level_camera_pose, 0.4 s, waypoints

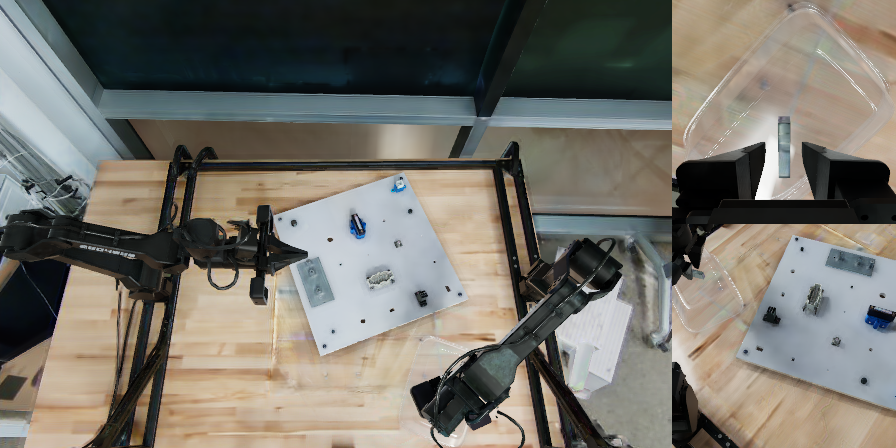R 237 987 70, 0 100 0, 93 0 37, 30. Camera 1065, 0 91 42, 100 0 0
R559747267500600500593500537030

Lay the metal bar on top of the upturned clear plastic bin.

R559740268500600500593500537037
